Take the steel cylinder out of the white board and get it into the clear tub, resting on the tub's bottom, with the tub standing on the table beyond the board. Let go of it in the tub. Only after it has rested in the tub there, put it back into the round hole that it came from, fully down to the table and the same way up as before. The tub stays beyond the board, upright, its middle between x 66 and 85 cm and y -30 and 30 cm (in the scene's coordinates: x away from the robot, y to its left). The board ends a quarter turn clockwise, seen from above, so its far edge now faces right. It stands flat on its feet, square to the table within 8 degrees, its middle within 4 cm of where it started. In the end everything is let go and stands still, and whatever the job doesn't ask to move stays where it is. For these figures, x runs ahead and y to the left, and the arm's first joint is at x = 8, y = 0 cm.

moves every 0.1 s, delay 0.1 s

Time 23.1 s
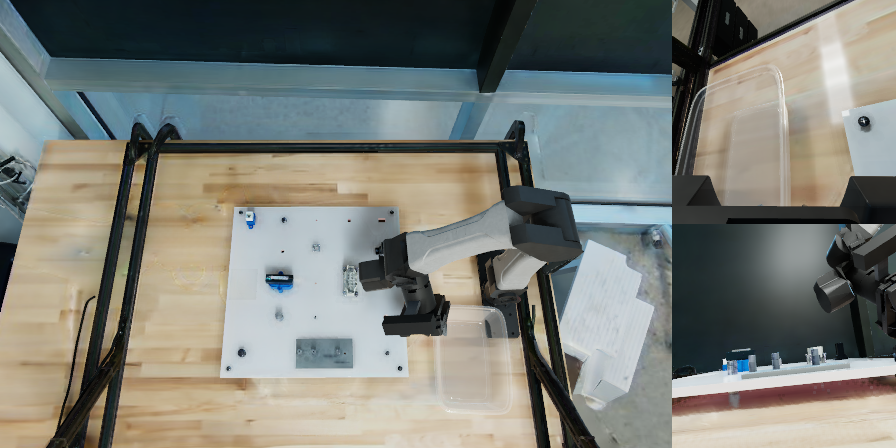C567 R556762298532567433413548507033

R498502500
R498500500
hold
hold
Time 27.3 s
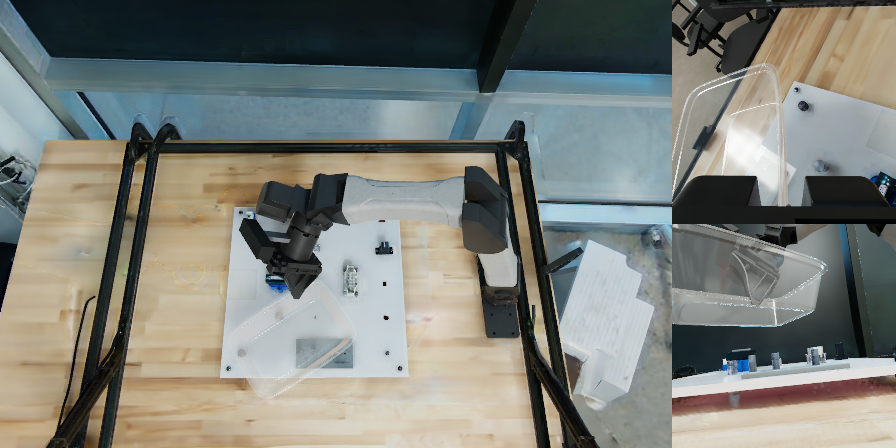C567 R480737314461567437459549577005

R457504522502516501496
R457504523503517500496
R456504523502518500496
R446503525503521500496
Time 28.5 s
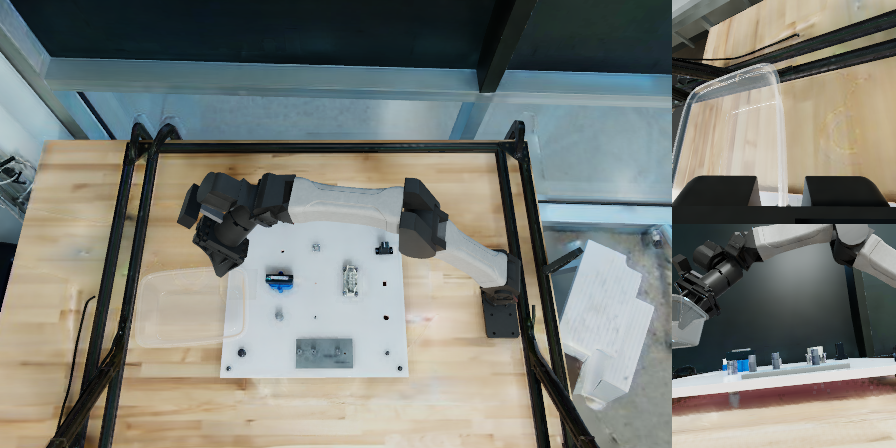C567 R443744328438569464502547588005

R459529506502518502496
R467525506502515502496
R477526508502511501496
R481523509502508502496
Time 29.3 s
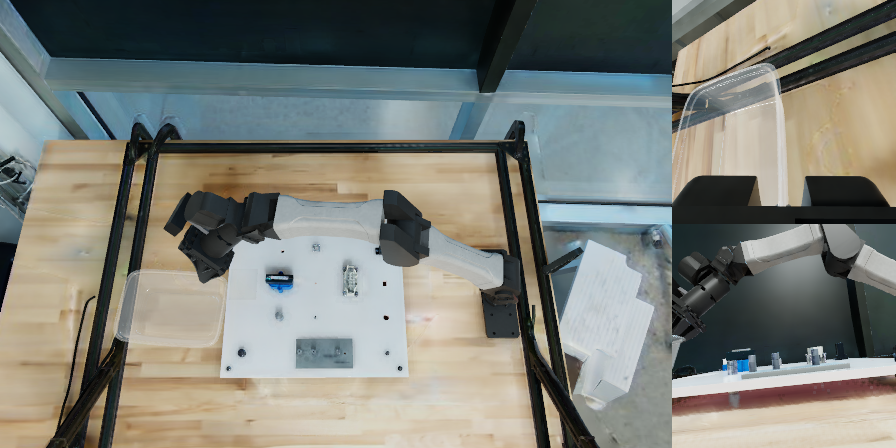C567 R433753328432568473513547587005

R491529507502503499496
R492527507502503499496
R492525506502503500496
R492524506502503500496
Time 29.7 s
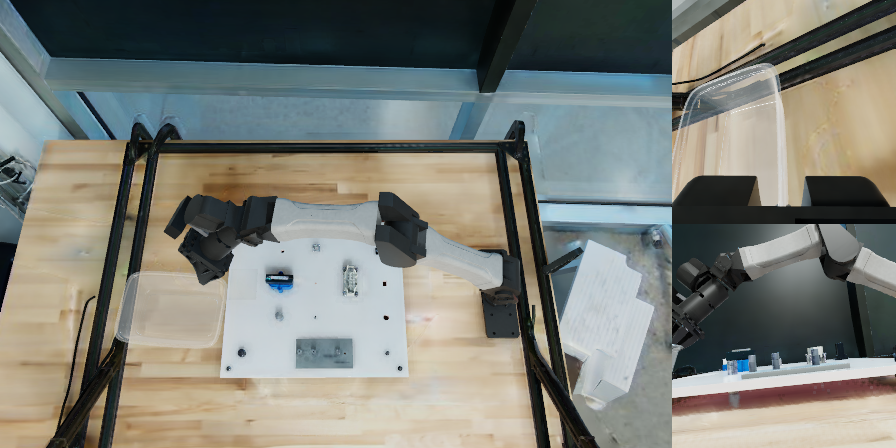C567 R432757328432569473513547587005

R493522506502503500496
R494522506502503499496
R495521506502503499496
R496522506502503498496
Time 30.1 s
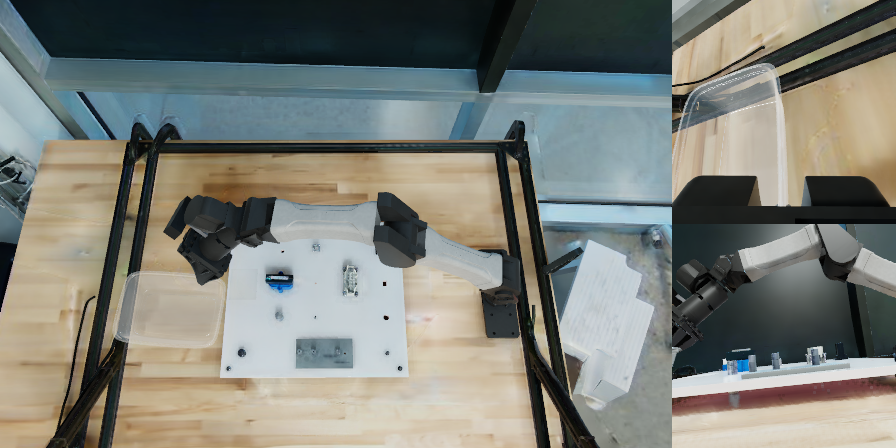C567 R431757328432568474513547587005

R496520505502503498496
R496520505502503498496
R497517505501503499496
R497508503
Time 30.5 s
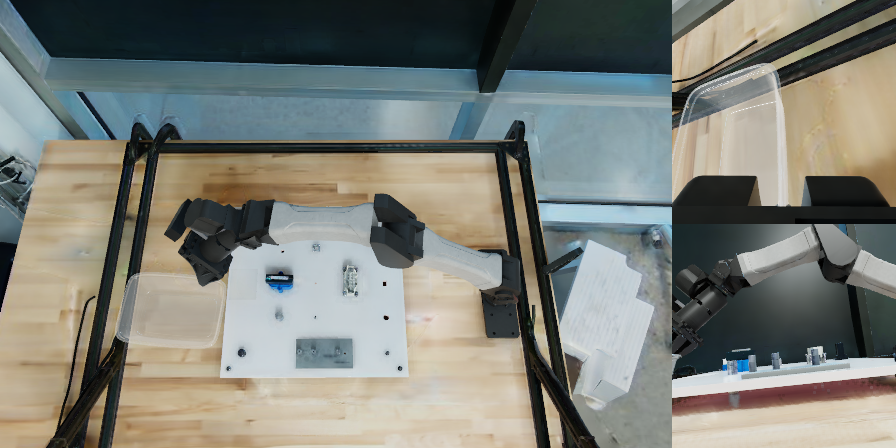C567 R431763329433570475515546588005

R497499502
R499498501
R500498500
hold
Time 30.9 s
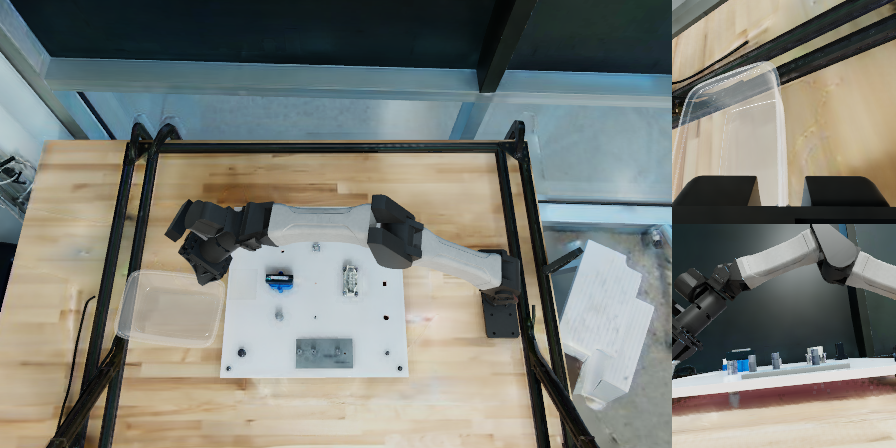C567 R430763330432569477516545588005

hold
R501498500
R501498500
R502498500
R501498500
R501498500
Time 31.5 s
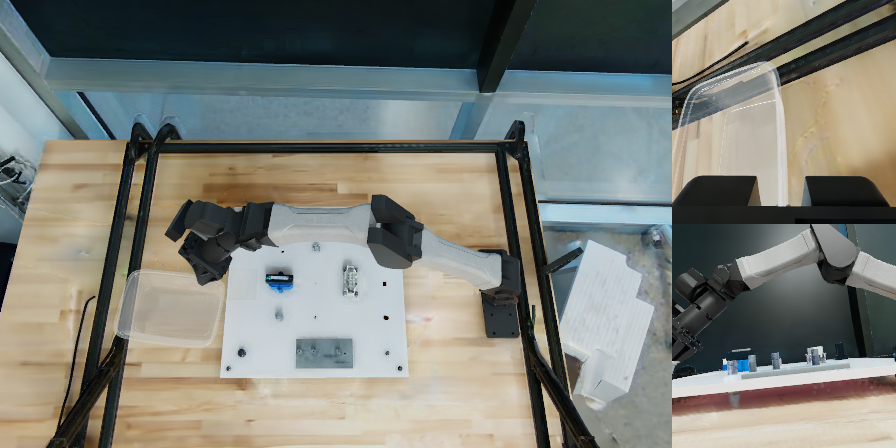C567 R430763330431569477516545588005

R502498500500499499532
R502498500500499499532
R502498500500499499527
R502498500500499499505
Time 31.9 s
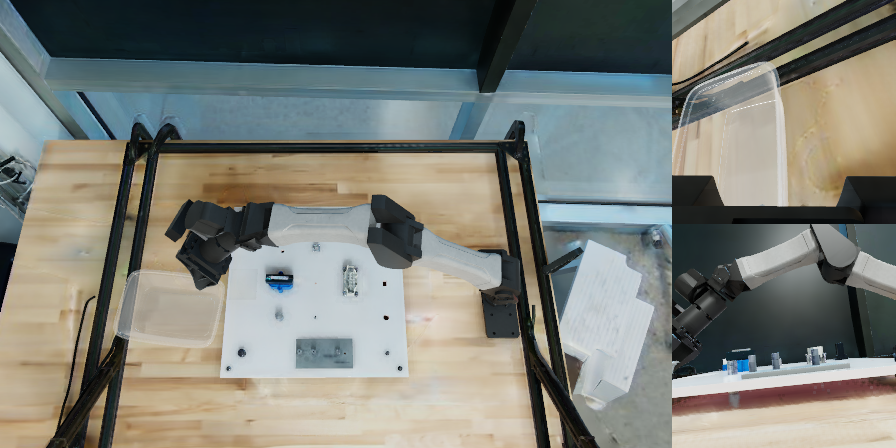C567 R430763330431569477516545588038

R502498499
R501498499
R500497500
R499497500
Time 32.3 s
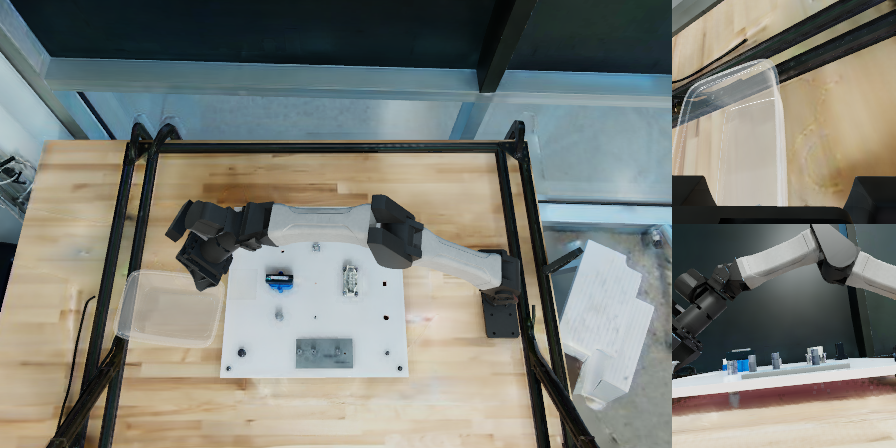C567 R430763330432569477517545588036

R506479506
R514461513
R524444514501499500500
R529426516502499503500
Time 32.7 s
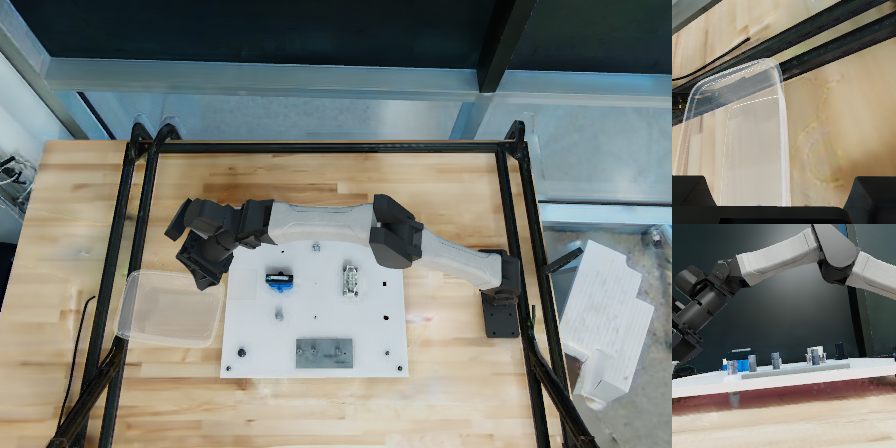C567 R433760330435572476517545588036

R543432504511495508500
R554450488518490511500
R561476475524487511506
R550489470529486515506
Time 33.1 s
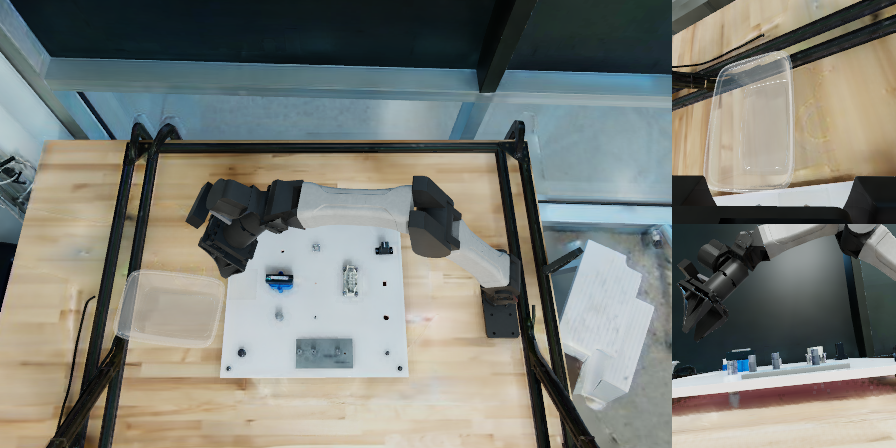C567 R453745329437574478510535593038

R542493469530486518505
R540491475531487520500
R536495482523493519500
R533502485515499518500
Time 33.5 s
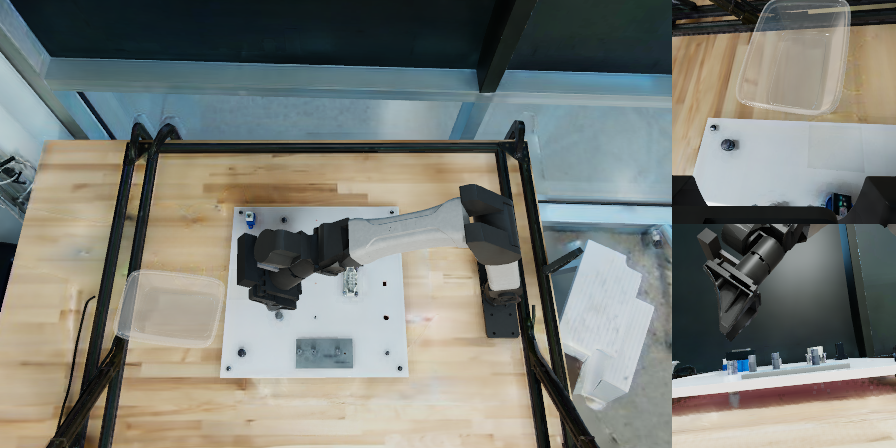C567 R474750314436575484488512599043

R515499494508503515500
R500494502505504512500
R486485506503505512500
R486483507502505511500
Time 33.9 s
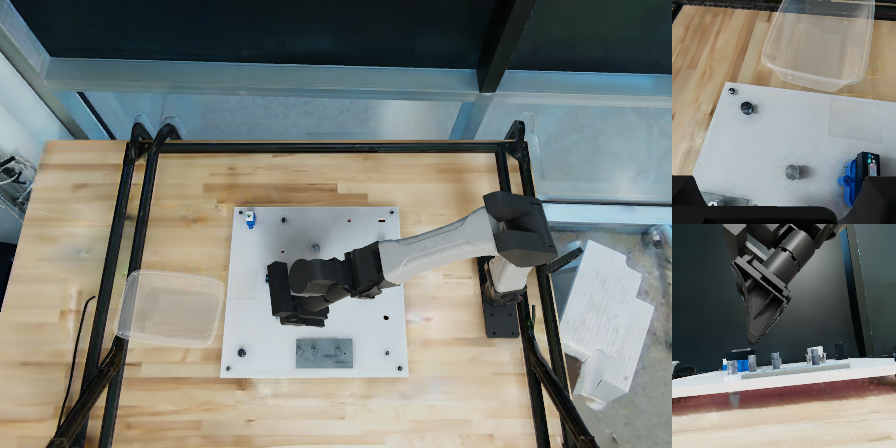C567 R480753310433573487486505599043

R490486506501504509500
R493487506501503508500
R495489504501503507500
R497492503500502504500
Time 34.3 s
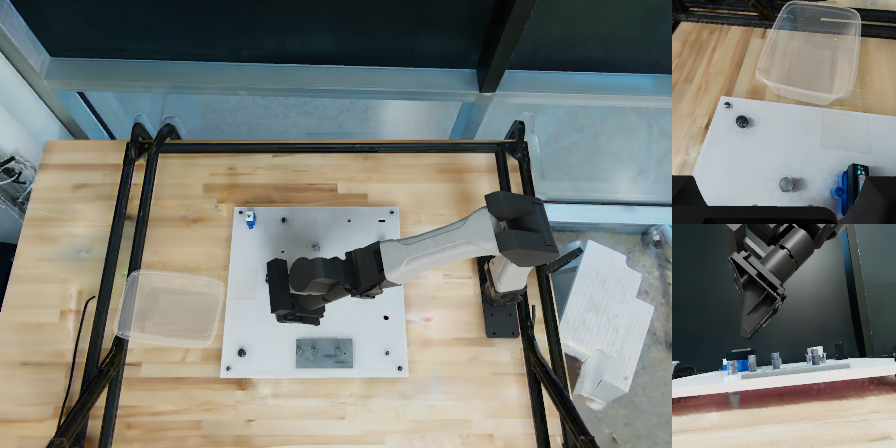C567 R478750311428569489488503599043

R498497502
hold
R501503500
R502503500
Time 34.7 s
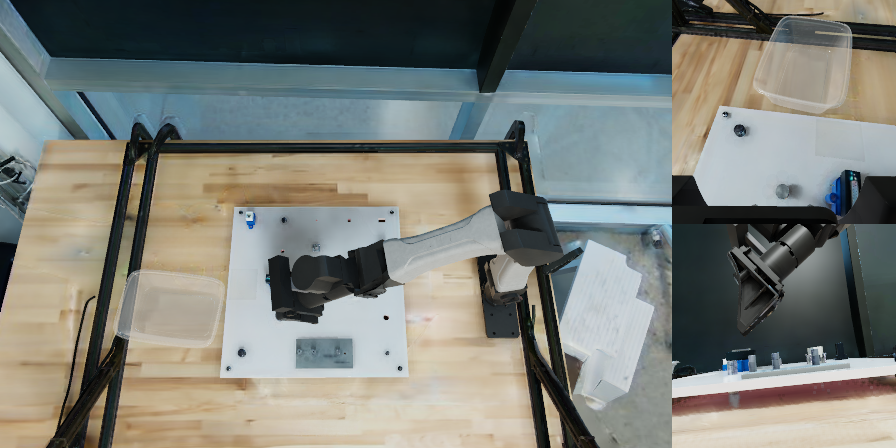C567 R477748312427567490489502599043

R502503500
R502503500
R502503500
R501502500
R501502500
R501502500
R501502500
R497513499500500499495
R493522499500500499495
R490529498
R491528499
R492526499500500499494
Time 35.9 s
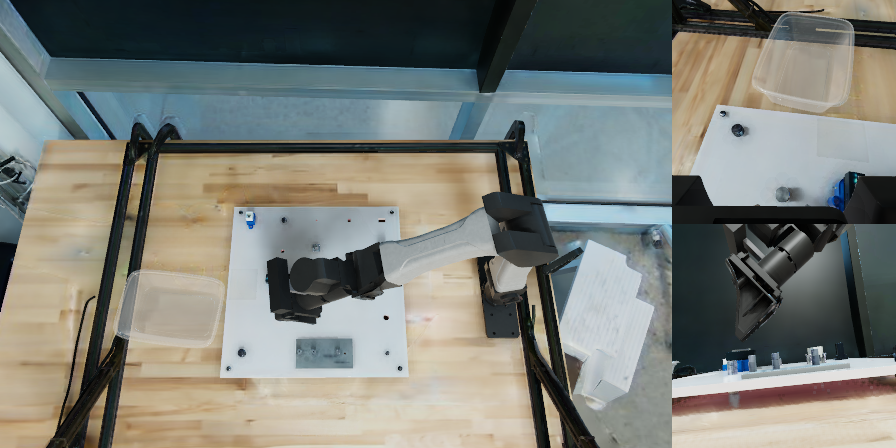C567 R476753312427568490489502599038

R491520498500500501494
R489518498
R491519498
R493519499
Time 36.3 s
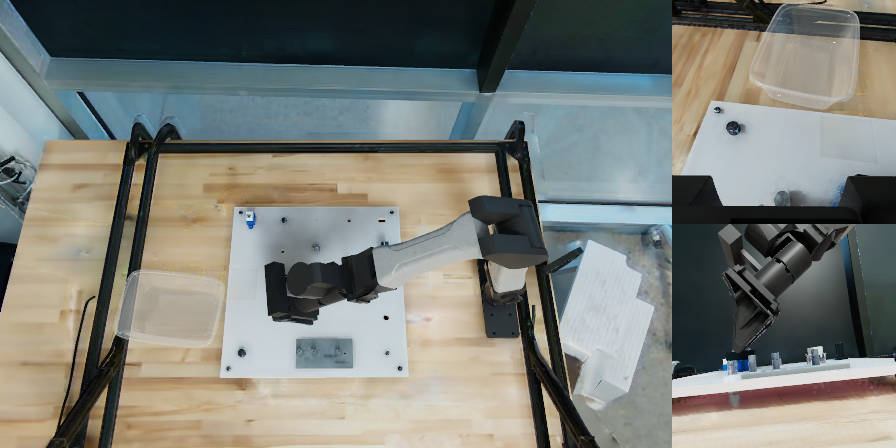C567 R474757311426567490489502599032

R494518499
R494518499
R494519499
R495517499
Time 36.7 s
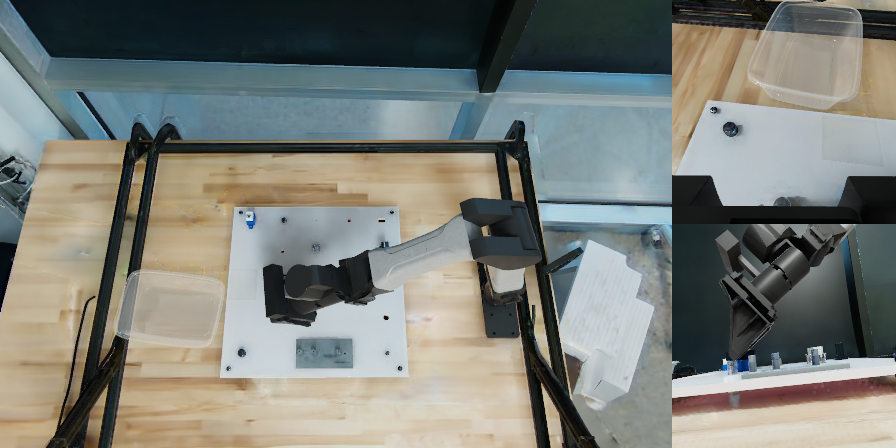C567 R473759311426567490489502599032

R496515499
R497512499
R498511499
R498511499
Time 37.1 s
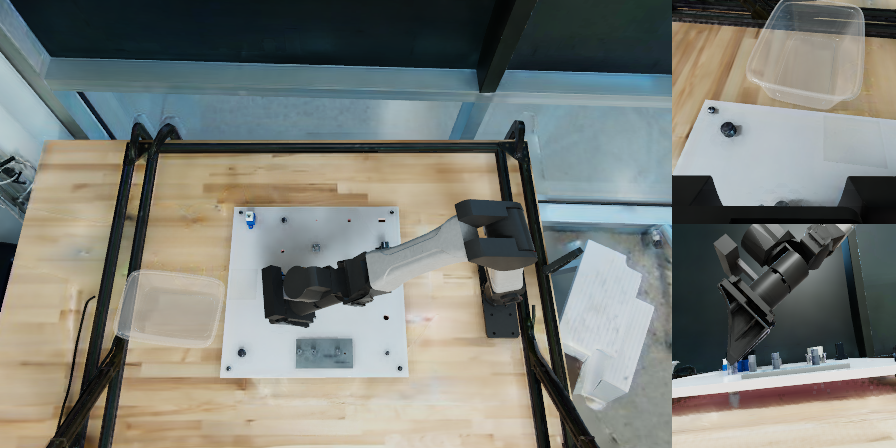C567 R472760311426566490489502599032

R499511499
R500510500
R500506500
hold
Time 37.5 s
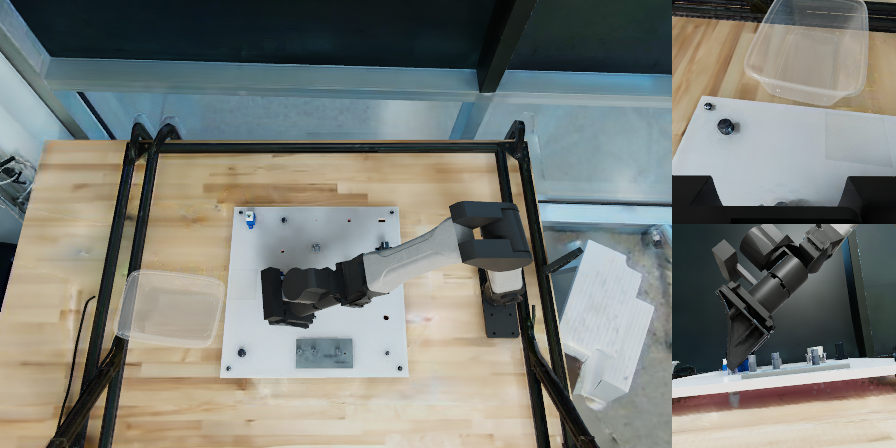C567 R472763311427567490489502599032

hold
hold
hold
hold
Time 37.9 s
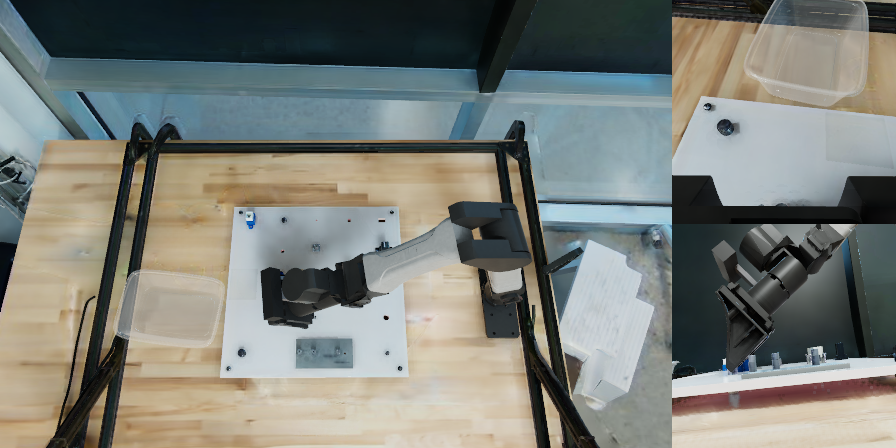C567 R472763311426567490489502599032

R500500500500500499468
R500500500500500499468
R500500500500500499482
R500500500500500499487
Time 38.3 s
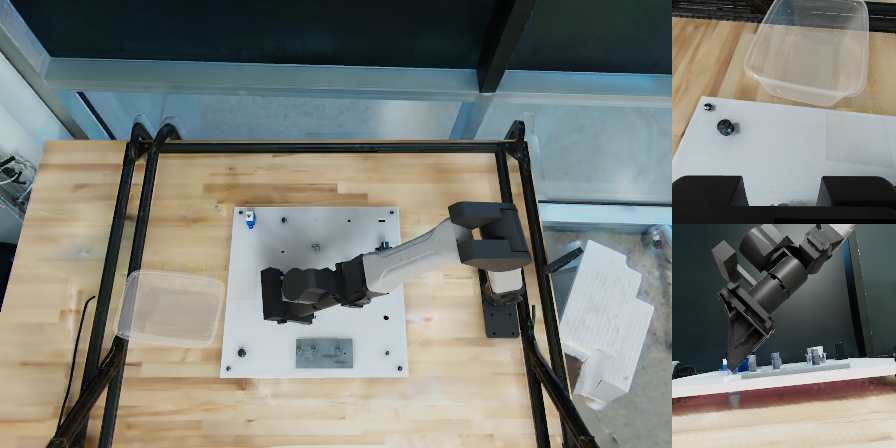C567 R472763311426567490489502599013

R500500500500500499487
R500500500500500499487
R499496500
R497491500
R497485500
R498480500
R498474500
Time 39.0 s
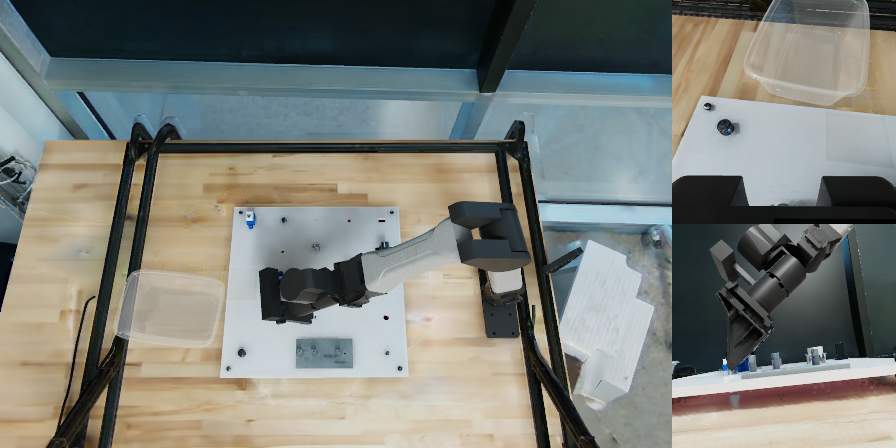C567 R472762311428569490489503599013

R498470500
R498462500
R498455500500500503490
R487440500500500504490
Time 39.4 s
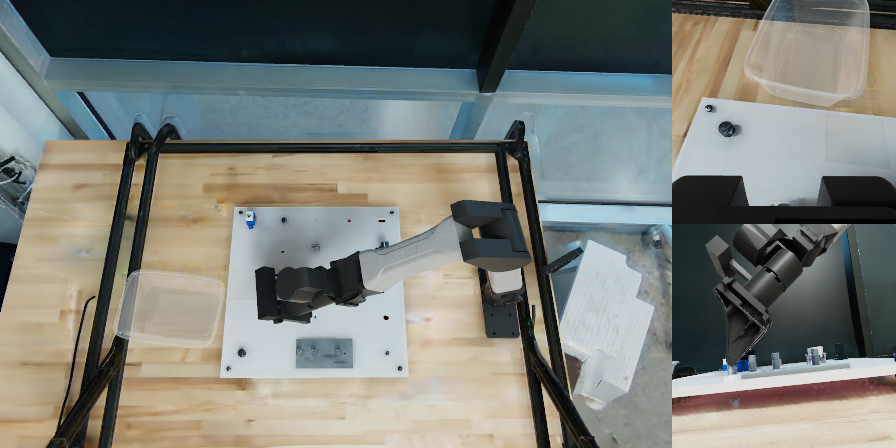C567 R471760311430571491489503599013

R476427501500500505490
R463434501499500506490
R455451502499500507490
R461484505
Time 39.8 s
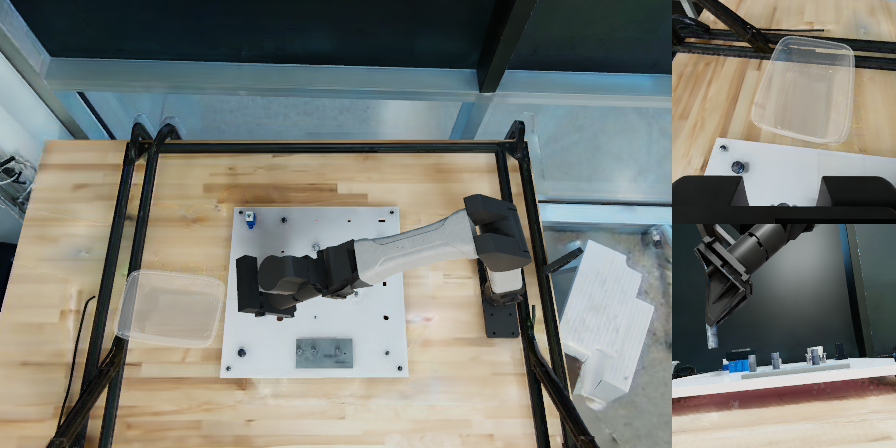C567 R459738310423563490490503599013

R468510506501499494490
R468513505501498493490
R465501503501498496490
R461491502
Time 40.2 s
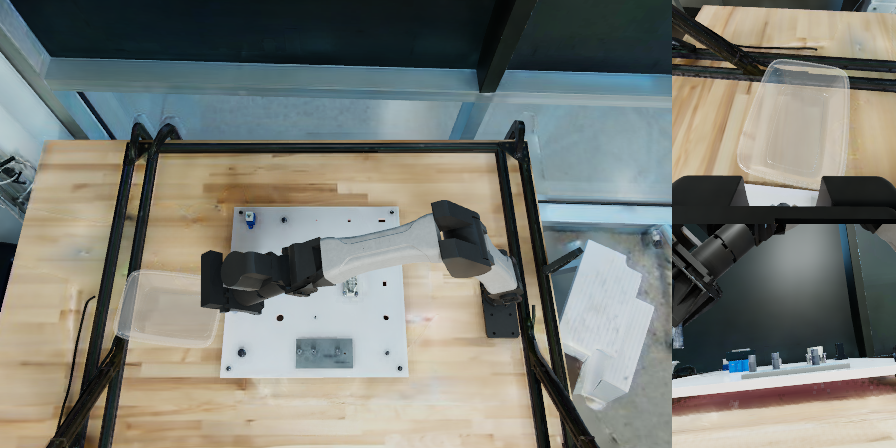C567 R446744312427568492492503600013

R460487502
R462491502500497500490
R472510503501497499490
R482525503501497497490
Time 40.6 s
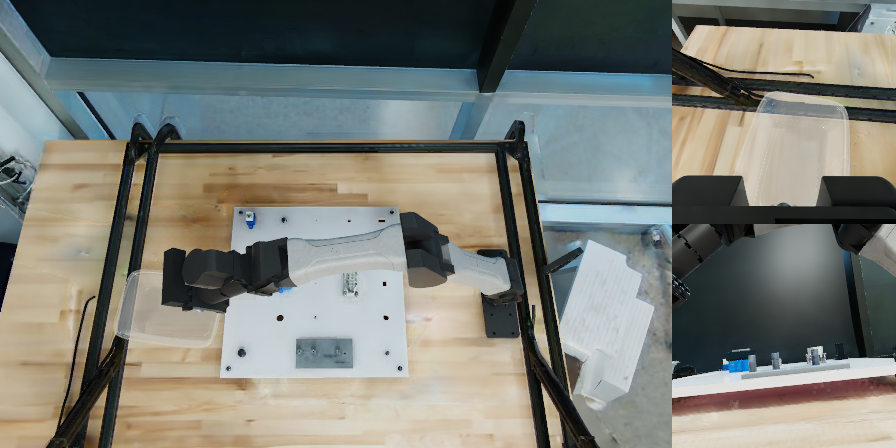C567 R430741313424564493492502600013

R490534501501496495490
R492523500500496497490
R495514500500496499490
R497505500499497502490
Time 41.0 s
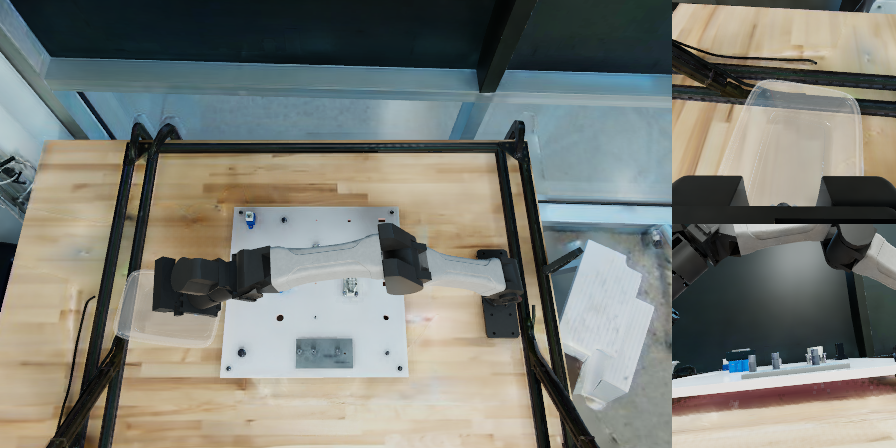C567 R428755314429570494493502600013

R496501500499497504490
R496505499499497504490
R494499499499497505490
R490491499499497507490
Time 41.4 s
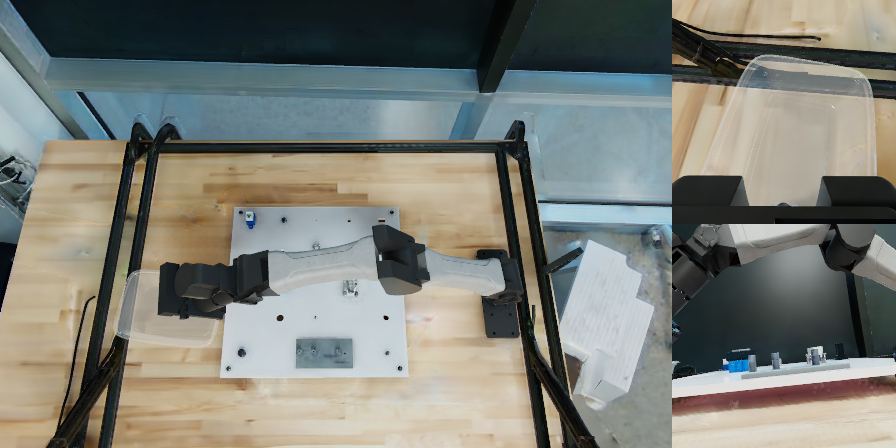C567 R430762314432573494493502600013

R488488498498497508490
R489491499498497507490
R492495499499497506490
R493497499499497506490
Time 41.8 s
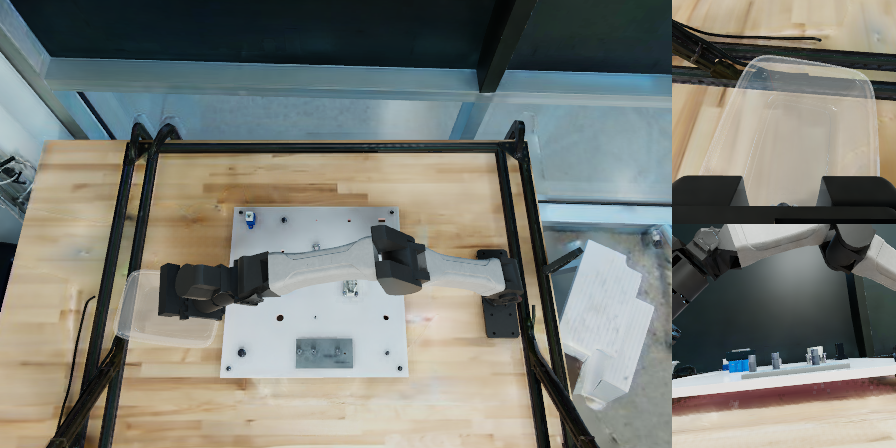C567 R429762314430571494493501600013

R493495499499497505490
R496495499499497504490
R499495499499497502490
R499495499499497502490
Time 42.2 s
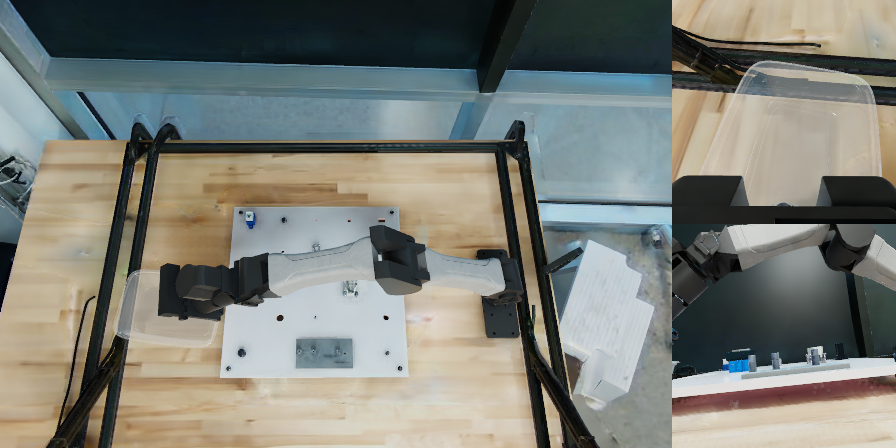C567 R427762314428569494493501600013

R500495500499497502490
R500495500499497502490
R501495499499497501490
R502495499
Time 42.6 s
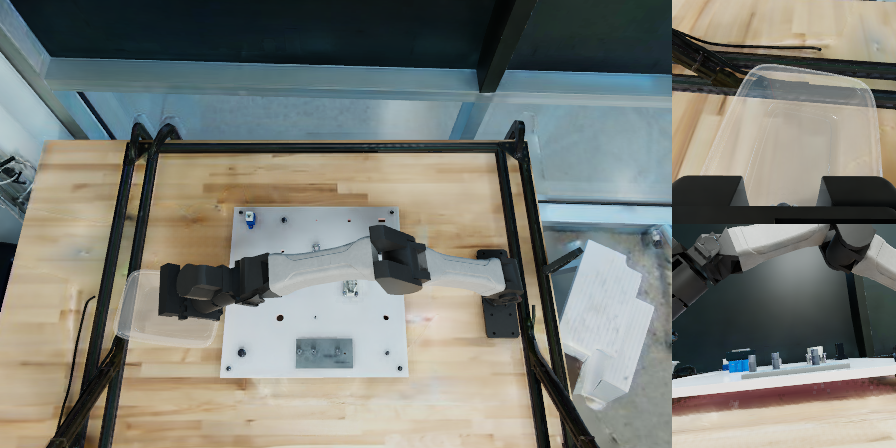C567 R427762314427568492491502600013

R502495499
R502495499
R502495499
R502495499
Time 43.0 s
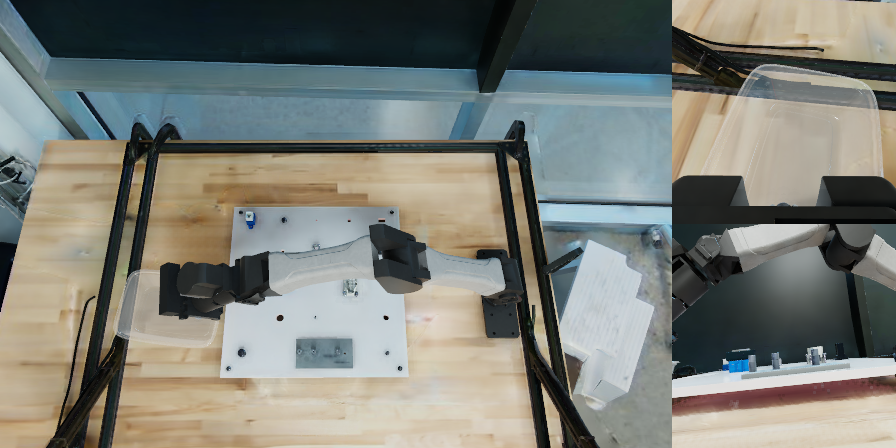C567 R427762314427568491490502599013

R501496499
R501496500500500500506
R501497500
R501497500500500500514
R501497500
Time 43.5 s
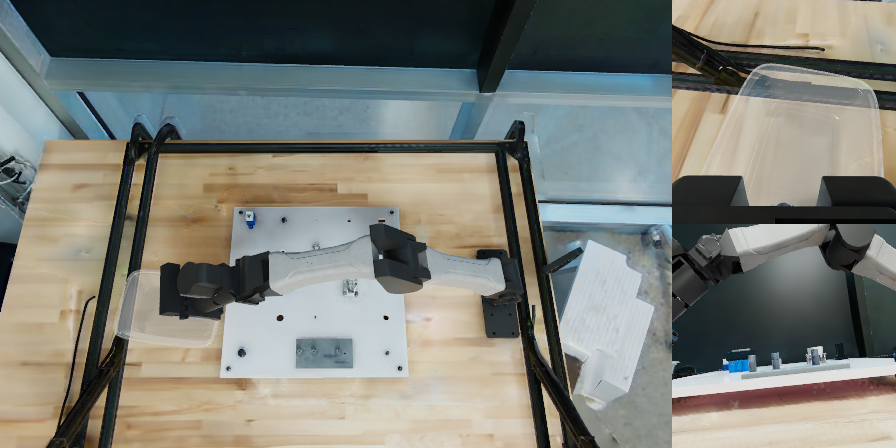C567 R427762313427568491490502599017

R500497500500500500519
R499495500500500501507
R498494500500500501505
R497494500
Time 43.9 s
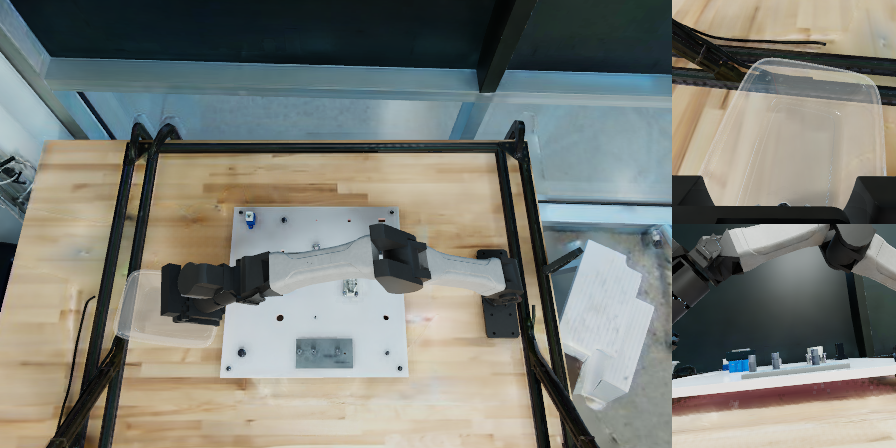C567 R428763313428569491489502599036

R497494500
R497493500
R496493500
R496483500
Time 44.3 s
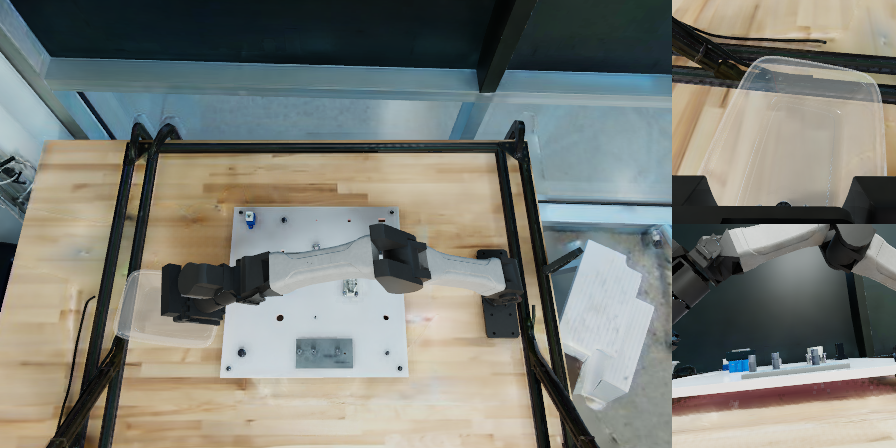C567 R428763313428569491489503599035

R497474500
R501468500
R507468501
R517474502
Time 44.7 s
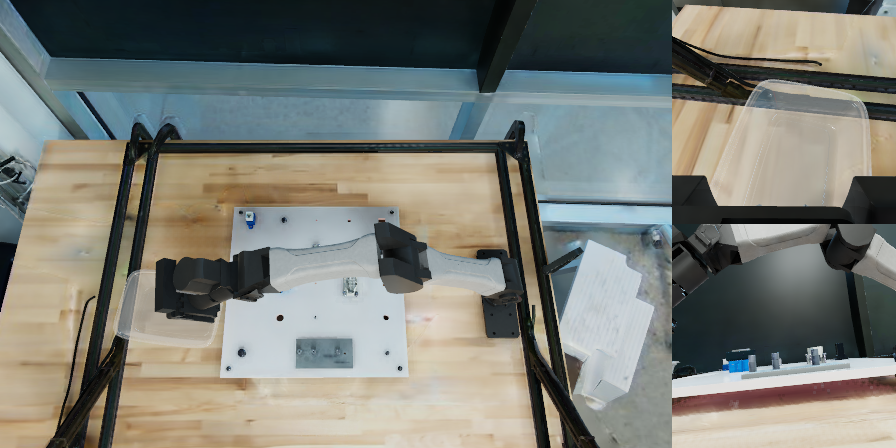C567 R427754313426567491489502599035

R521477503
R518488503
R511501502
R506515502501500496500
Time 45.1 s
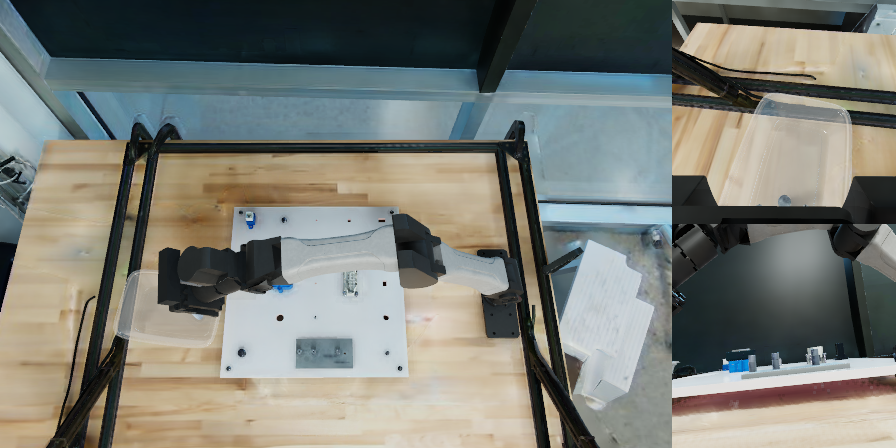C567 R430742314424564490489502599035

R505523502501500495500
R505524502501500495500
R505523502501500495500
R504519501500500496500
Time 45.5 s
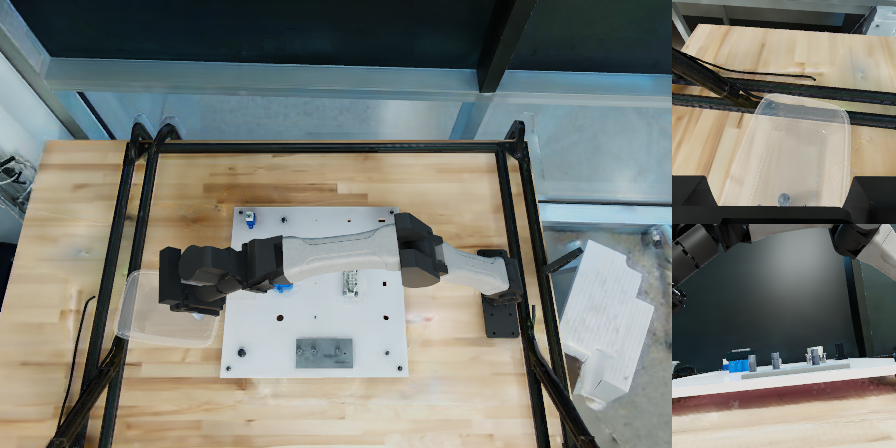C567 R432745314426566491489502599035

R501512501
R500509501
R499507500
R499506499
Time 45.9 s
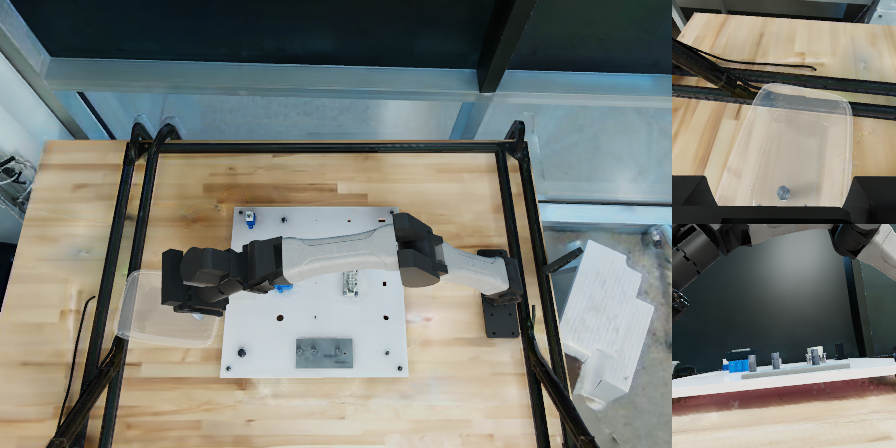C567 R432746314427568491489502599035

R498505499
R498505499
R498504499
R498505499
R498504499
R498504499
R498502499
R498499499
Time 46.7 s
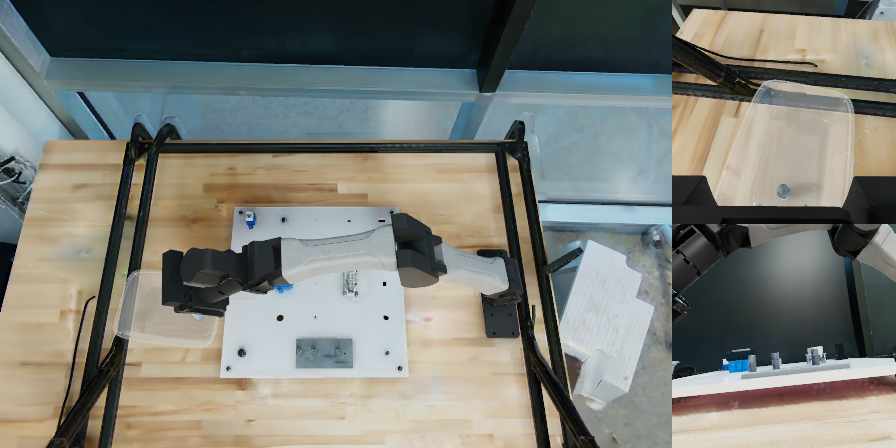C567 R432748314428569491489502599035

R498497499
R498496500
R498496500
R498496500
R499497500
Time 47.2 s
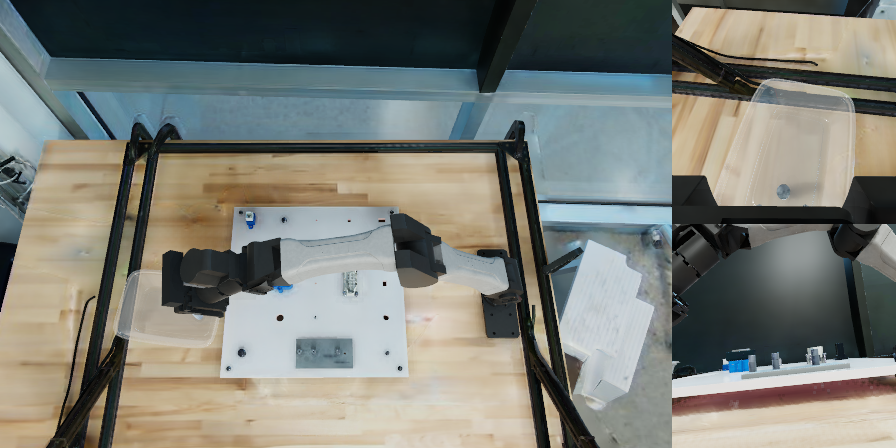C567 R432748314428568490489502599035

R499497500
R499497500
R500497500
R500498500
R496510499
R493519499
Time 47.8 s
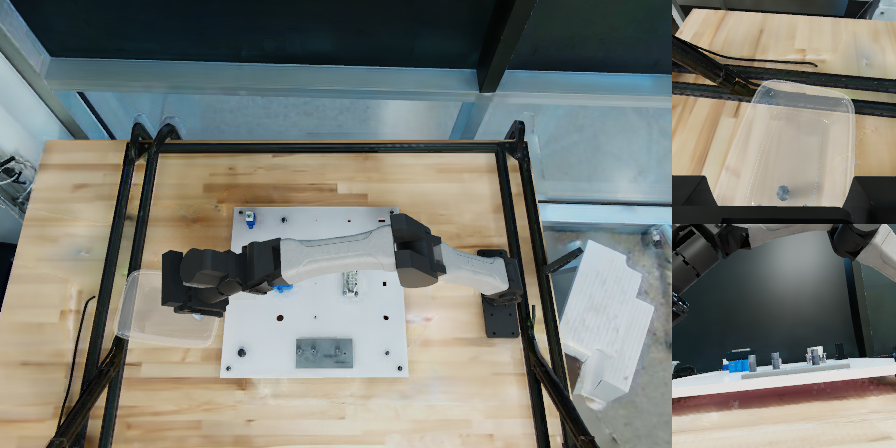C567 R432748314427568490489502599035

R492527499
R495528499
R497527499
R498523499
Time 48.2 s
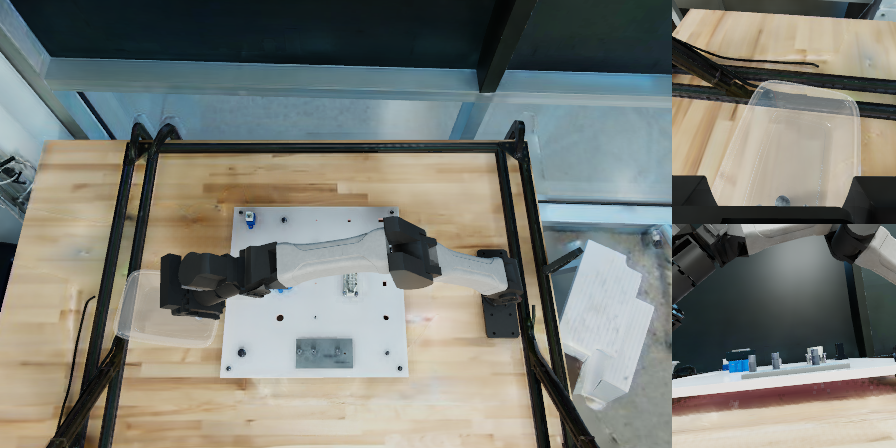C567 R429753314426567490489502599035

R497522499
R498522499
R500523499
R500521499
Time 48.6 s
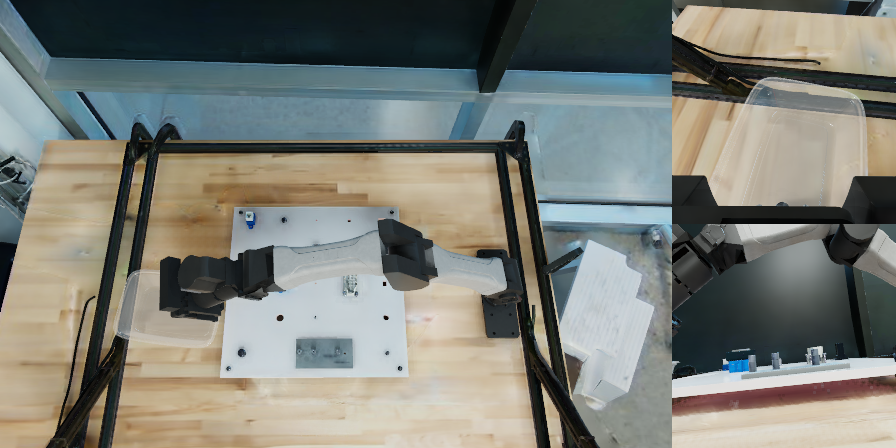C567 R428756314426566490489502599035

R500519499
R500519499
R501518499
R502515499
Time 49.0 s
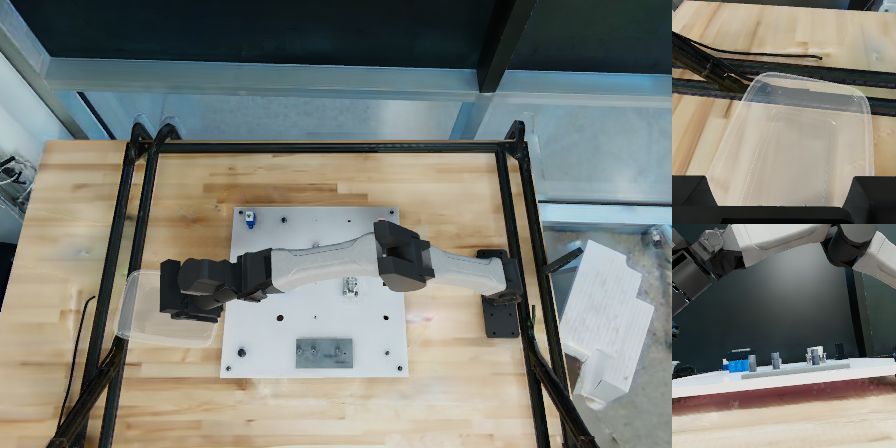C567 R427760314426566490489502599035

R502511499
R502510499
R503511499
R503511499
R503510499
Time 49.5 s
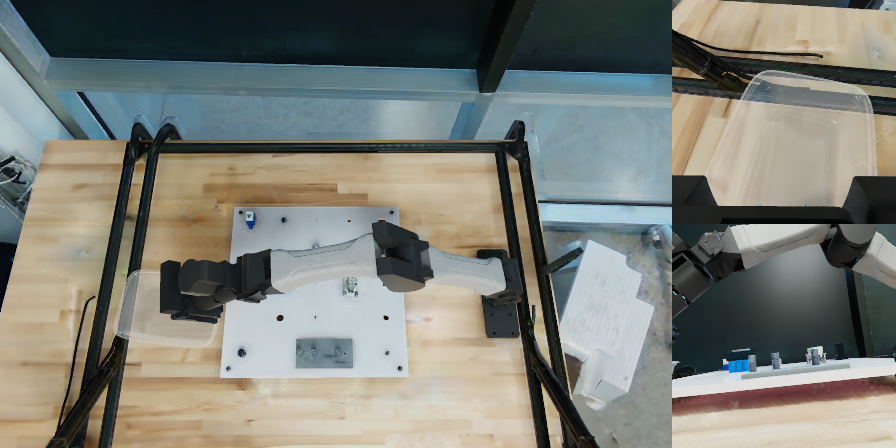C567 R427760314426566490489502599035

R503508500
R503507499
R502505499
R501503499
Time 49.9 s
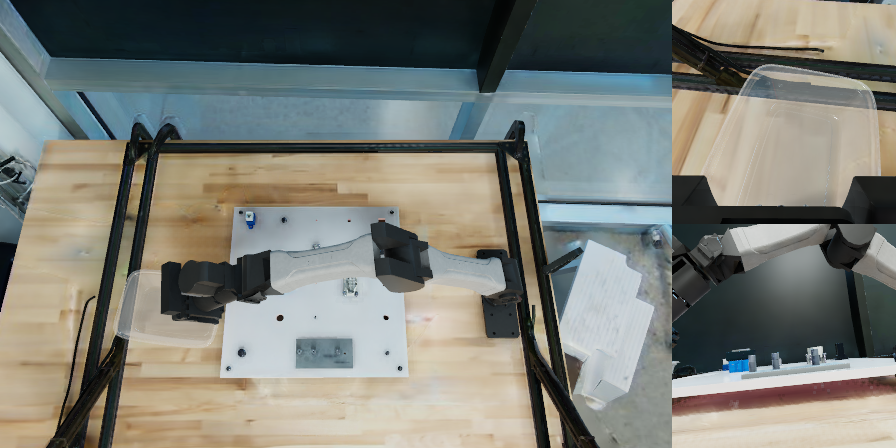C567 R427762314427568490489502599035

hold
hold
hold
R500498500
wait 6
R500498501500501500465
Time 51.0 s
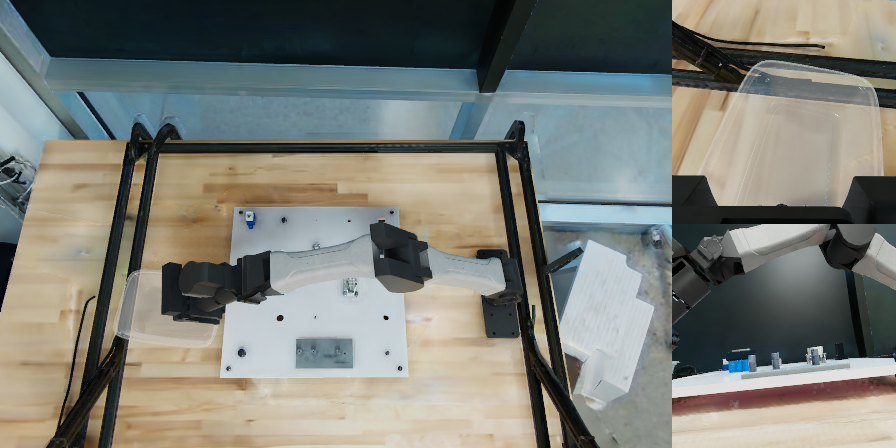C567 R427763314427568490489502599035

R500498501500500500465
R500498501500500500478
R500499501500500500487
R500499500500500500487
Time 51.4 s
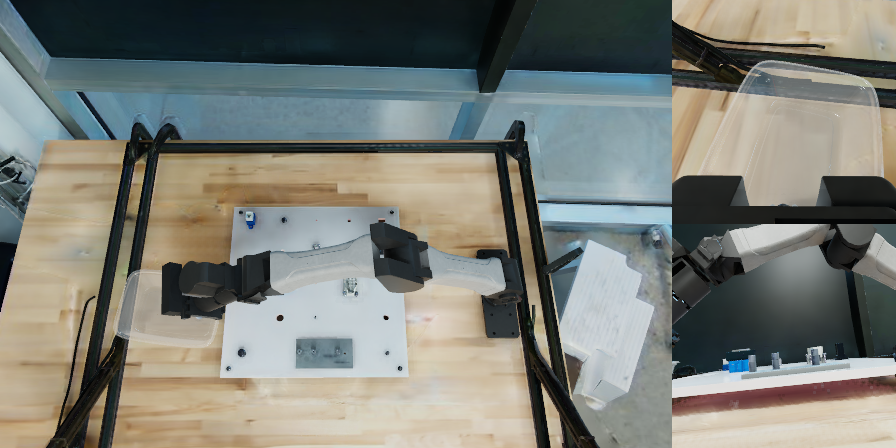C567 R427763314427568490489502599013

R500499500500500500487
R502483500
R503468500
R504453500
R503439500
R506436500
R511442501
